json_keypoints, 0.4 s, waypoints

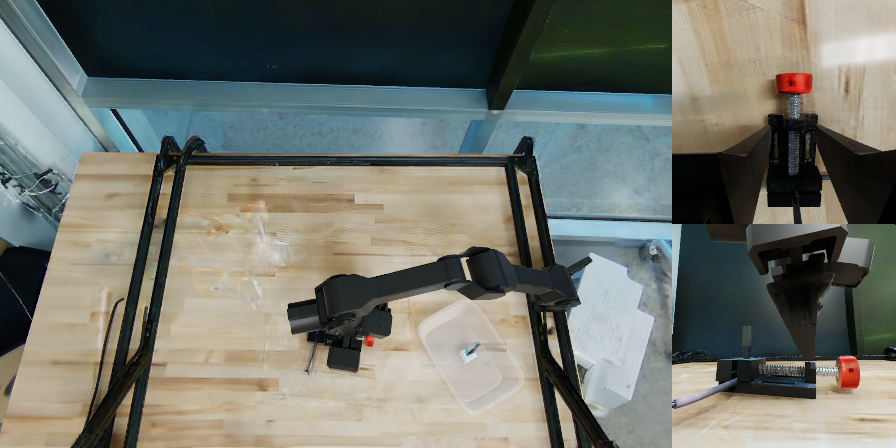R 443 89 47, -10 2 -100, 14 99 1, 39. Camera 469 306 1045, 1 -43 -90, -100 -2 0
{"arm": {"points": [454.5, 86.4, 166.6, 438.8, 59.8, 47.0, 447.2, 118.5, 47.5]}}

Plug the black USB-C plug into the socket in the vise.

{"arm": {"points": [442.9, 88.8, 188.9, 437.4, 56.0, 68.8, 446.9, 122.9, 69.1]}}
